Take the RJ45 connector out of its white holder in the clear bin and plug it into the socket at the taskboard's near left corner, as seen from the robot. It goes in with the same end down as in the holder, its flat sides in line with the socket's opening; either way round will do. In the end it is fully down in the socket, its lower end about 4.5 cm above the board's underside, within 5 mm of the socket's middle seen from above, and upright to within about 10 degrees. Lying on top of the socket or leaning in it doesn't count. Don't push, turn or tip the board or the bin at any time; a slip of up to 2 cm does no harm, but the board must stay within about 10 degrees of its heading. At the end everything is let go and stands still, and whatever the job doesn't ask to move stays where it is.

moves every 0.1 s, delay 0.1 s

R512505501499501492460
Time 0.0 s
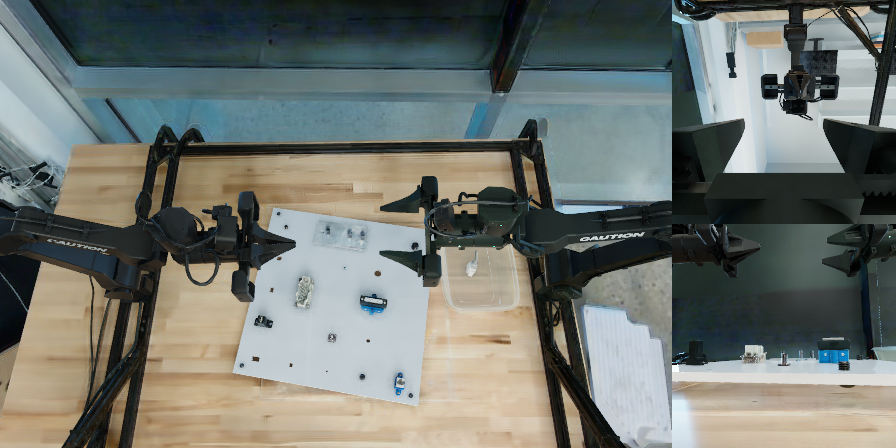C566 R514691331400508505495498400080

R523510502498501484460
R529514503498501479465
R529513502498501479485
R529513502498501480495
R529514502498501480500
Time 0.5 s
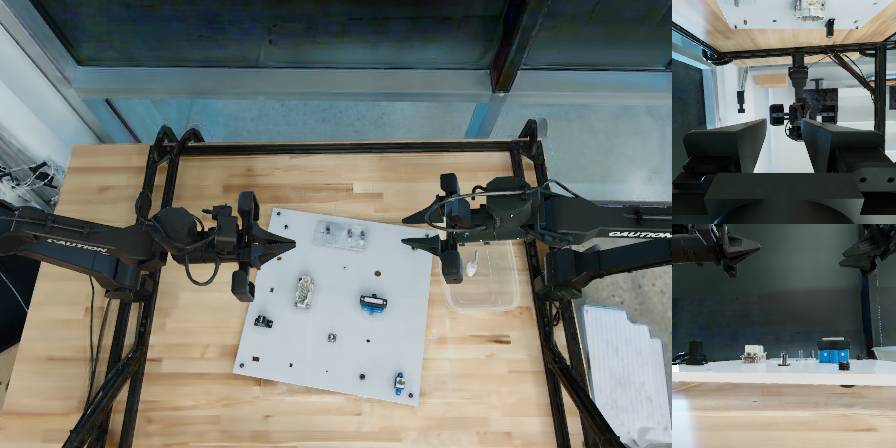C566 R525696332407536507491496400035

R529515503498501479500
R529515503498501479500
R529516502498501480500
R529516502498501480500
R529517502498502479500
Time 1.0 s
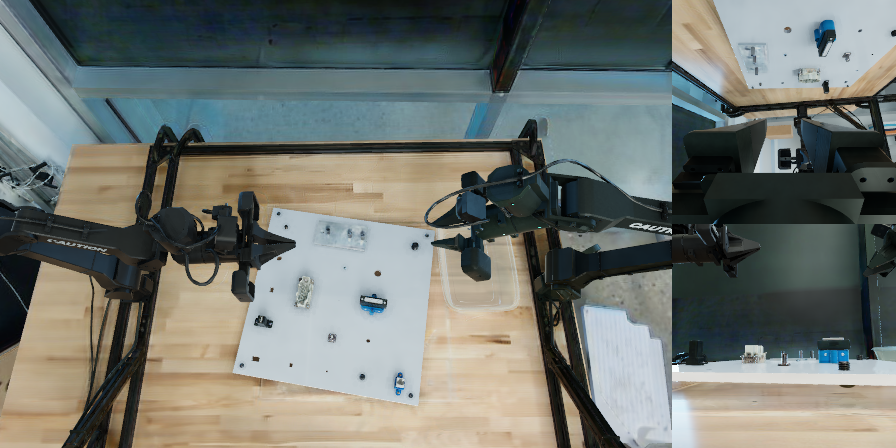C566 R540703333425566506488496401035

R528517502498501479500
R527518502498501479500
R527519502498501479500
R527520502498501479500
R526520503498502480500
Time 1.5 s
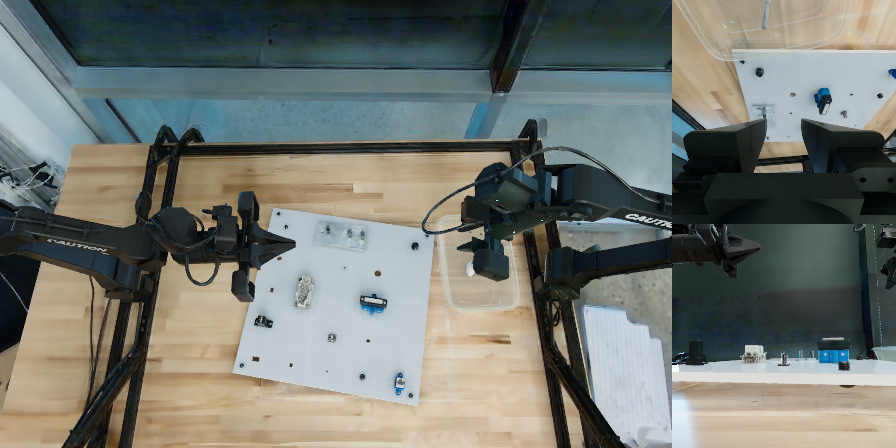C566 R554711334453588504485497401035

R524521502498502480500
R523522502498501480500
R514514501499500487500
R511513501499501489500
R510515501499501488500
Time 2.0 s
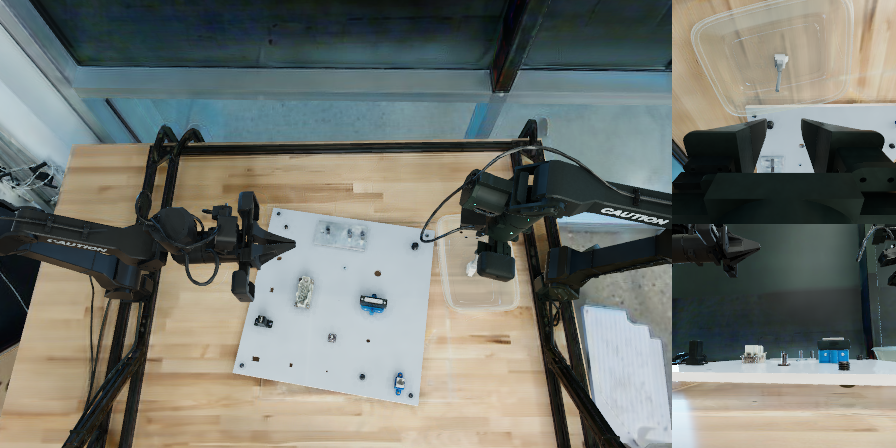C566 R564720335481598502482499402035

R511516501499501488500
R508511501499500492500
R505509500499500494500
R503509500499500496500
R503509500500500496500
